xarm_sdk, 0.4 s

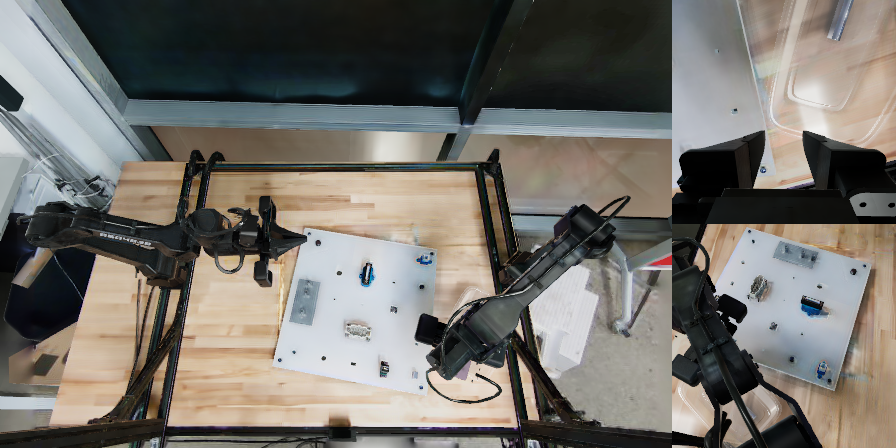R 206 185 112, 0 4 -100, -95 32 1, 34. Camera 469 302 1031, 1 -42 -91, -100 -1 0
arm.set_servo_cartesian([206.0, 185.4, 112.0, 179.2, 2.1, -108.6])
arm.set_gripper_position(359)

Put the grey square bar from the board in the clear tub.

arm.set_servo_cartesian([252.8, 224.2, 107.4, 178.7, -0.6, -102.4])
arm.set_gripper_position(403)
